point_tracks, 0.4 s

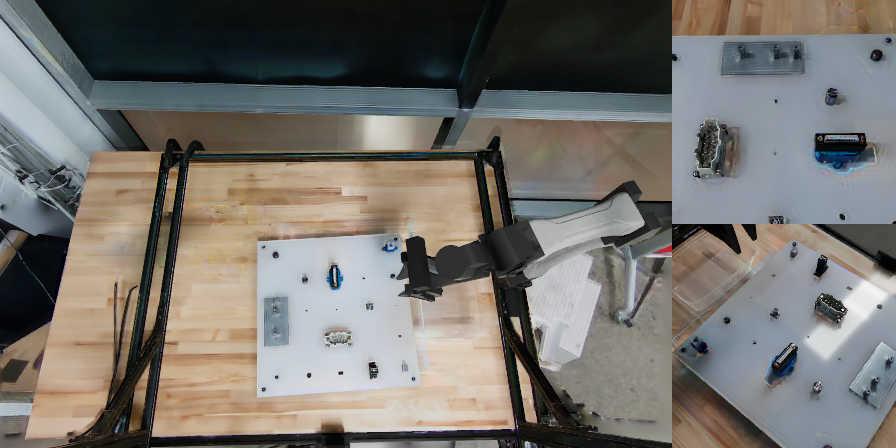R 142 133 875, -77 28 57, -6 -92 38, 33. Camera 1065, 2 -37 -93
0: (455.9, 274.5, 0.807)
1: (404.5, 299.1, 0.865)
2: (401.5, 274.4, 0.886)

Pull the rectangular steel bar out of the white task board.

0: (465.3, 300.4, 0.825)
1: (414.3, 321.3, 0.887)
2: (411.9, 296.8, 0.906)
